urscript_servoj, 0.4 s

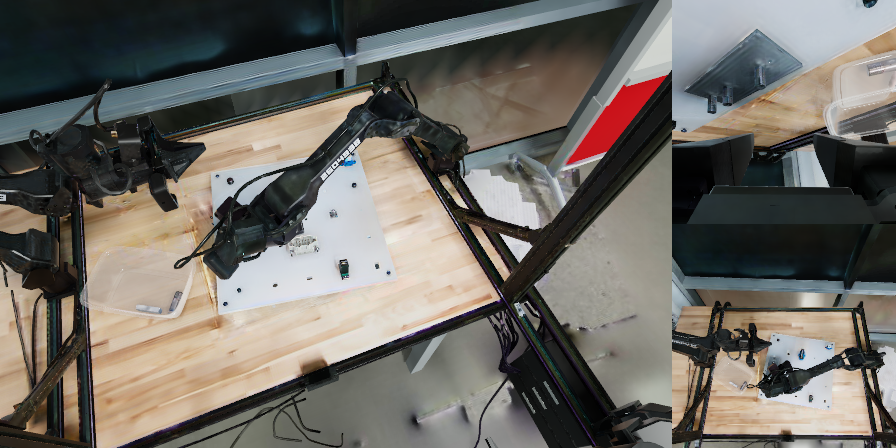R joints 19 135 110 -36 43 58, 557 69 110, 56 -52 -64, 74 66 10, 49. Camera 494 562 856, -19 -50 -84, -94 35 0
servoj([0.3331, 2.3500, 1.9257, -0.6327, 0.7512, 1.0136])
rq_move(97)

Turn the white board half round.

servoj([0.3592, 2.2751, 1.9306, -0.9465, 0.6500, 1.3367])
rq_move(64)
